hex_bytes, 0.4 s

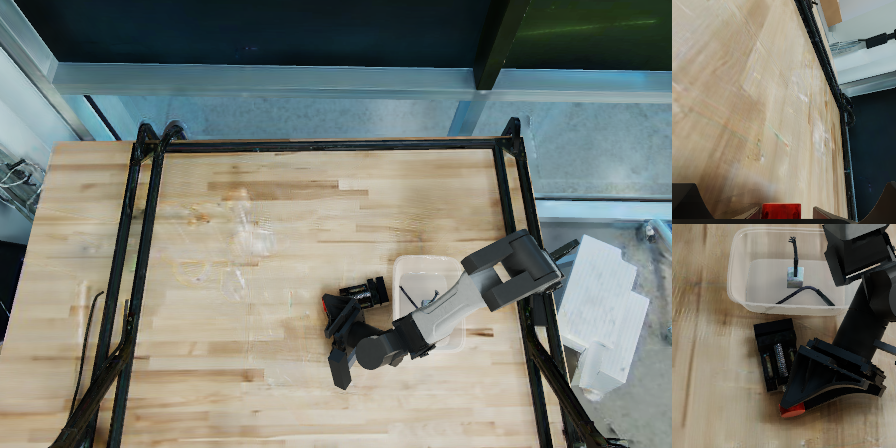R -12 1047 265, -83 36 43, -14 -88 46, 45. Camera 1076, 0 92 40, 100 0 0

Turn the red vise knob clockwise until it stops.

7F67EB7E18C279E8BB6BA
